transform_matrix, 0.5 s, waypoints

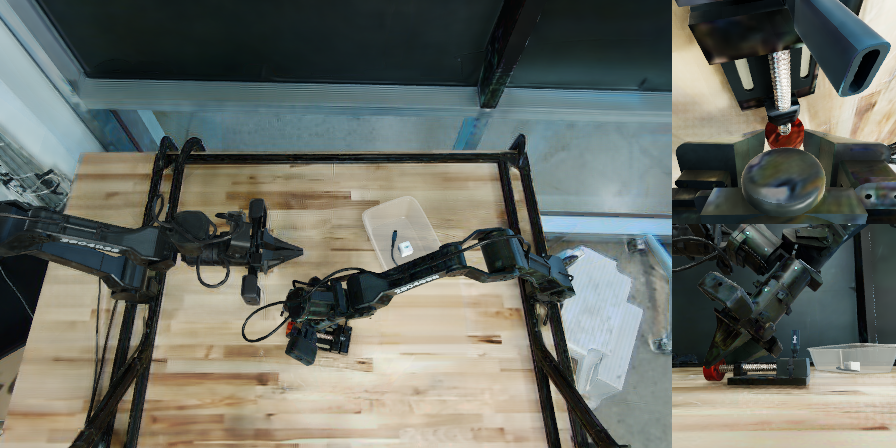R 565 90 27, 61 10 -79, 22 93 29, 35. Camera 468 304 1028, 0 -43 -90, -100 0 0
matrix: -0.760 0.222 0.611 0.565 0.349 0.932 0.096 0.090 -0.548 0.286 -0.786 0.027; gripper: 0.035

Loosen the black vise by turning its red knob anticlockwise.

matrix: -0.750 0.211 0.626 0.565 0.405 0.896 0.183 0.088 -0.522 0.391 -0.758 0.027; gripper: 0.050
